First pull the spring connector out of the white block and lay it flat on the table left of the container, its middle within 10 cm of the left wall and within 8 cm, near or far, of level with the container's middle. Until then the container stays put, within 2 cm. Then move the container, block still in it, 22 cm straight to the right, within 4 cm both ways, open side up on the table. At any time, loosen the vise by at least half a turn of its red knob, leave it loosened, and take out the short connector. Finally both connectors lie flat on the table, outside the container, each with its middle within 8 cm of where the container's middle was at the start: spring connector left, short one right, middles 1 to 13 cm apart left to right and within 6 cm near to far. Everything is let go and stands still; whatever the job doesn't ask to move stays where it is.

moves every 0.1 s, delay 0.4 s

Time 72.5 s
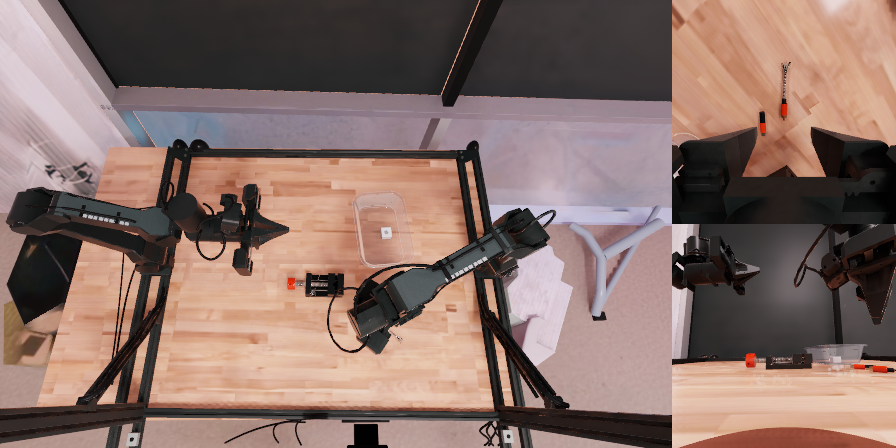C566 R539734291501600500440501420059

done
